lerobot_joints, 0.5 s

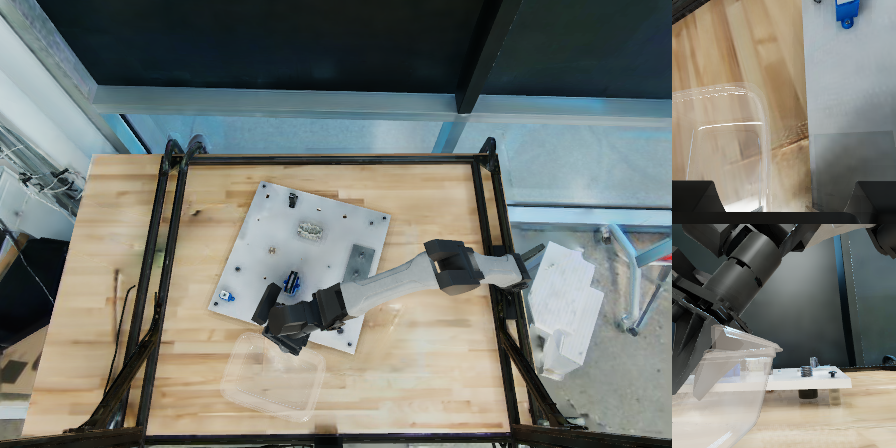R joints 14 137 112 -28 3 36, 558 160 30, 59 9 -80, -29 -90 -32, 34. Camera 448 294 1081, -1 -39 -92, -100 0 1
{"j1.pos": 14.4, "j2.pos": 137.4, "j3.pos": 112.1, "j4.pos": -28.0, "j5.pos": 3.3, "j6.pos": 36.4, "grip.pos": 46}

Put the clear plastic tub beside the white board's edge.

{"j1.pos": 14.9, "j2.pos": 122.6, "j3.pos": 102.6, "j4.pos": -31.8, "j5.pos": 3.5, "j6.pos": 36.6, "grip.pos": 46}
